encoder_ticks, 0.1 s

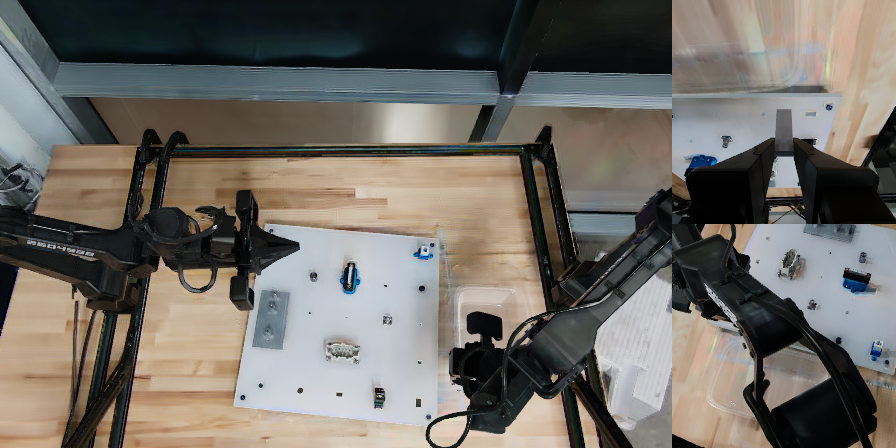R joints 43 85 59 -48 18 46, 261 170 125, 41 -4 -91, 11 99 0, 16. Camera 473 307 1043, 0 -42 -91, -100 0 0
2535,3012,2718,1504,2255,2576,16

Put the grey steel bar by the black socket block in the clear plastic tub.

2554,2925,2649,1483,2260,2596,0
